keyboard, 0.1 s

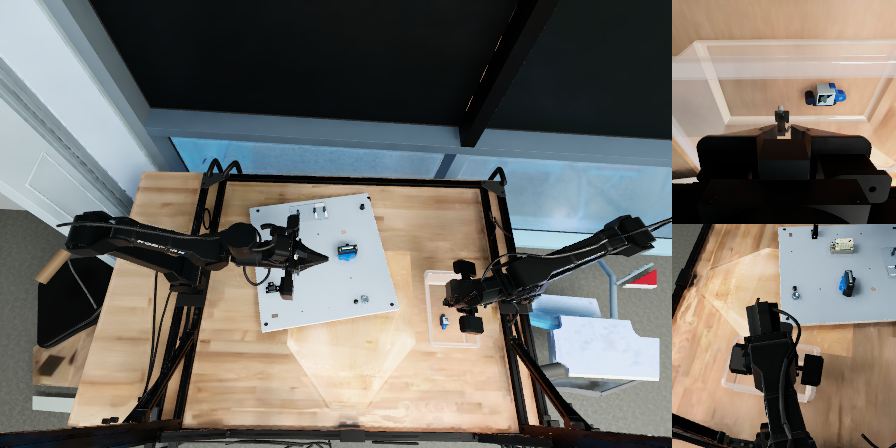R 339 999 256, -44 90 1, -4 0 -100, 11. Camera 1057, 3 90 44, 100 -3 0

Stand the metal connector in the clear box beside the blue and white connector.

> a1 f4 x11
